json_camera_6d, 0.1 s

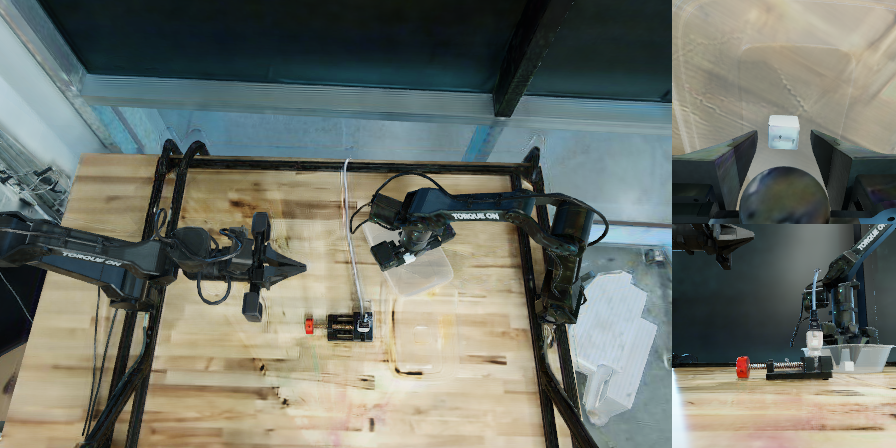R 172 72 1119, 0 42 91, -90 40 -18, 50. Camera 1082, 0 -40 -91
{"arm": {"position": [0.172, 0.072, 1.119], "rotation": [0.439, 0.816, -0.377, -0.898, 0.401, -0.180], "gripper": 0.050}}

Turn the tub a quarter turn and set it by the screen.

{"arm": {"position": [0.173, 0.076, 1.126], "rotation": [0.438, 0.816, -0.378, -0.899, 0.401, -0.177], "gripper": 0.046}}
